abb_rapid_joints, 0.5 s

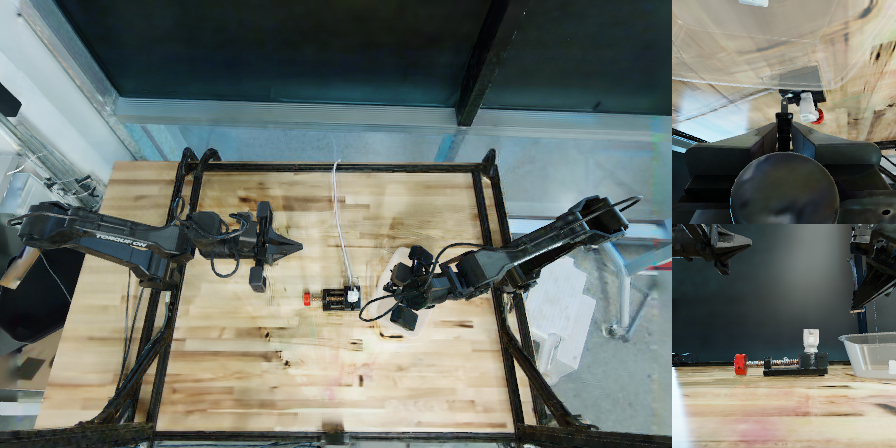R joints 20 78 49 -30 23 33, 329 49 125, 59 -20 -78, 33 95 0, 12. Camera 462 308 1023, 0 -43 -90, -100 -1 1
MoveAbsJ [20.3,77.7,49.1,-29.6,23.3,32.7], vmax, fine, tool0;
g_MoveTo 12.5;

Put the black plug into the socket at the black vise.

MoveAbsJ [13.9,84.6,54.3,-23.1,13.3,17.3], vmax, fine, tool0;
g_MoveTo 0.0;
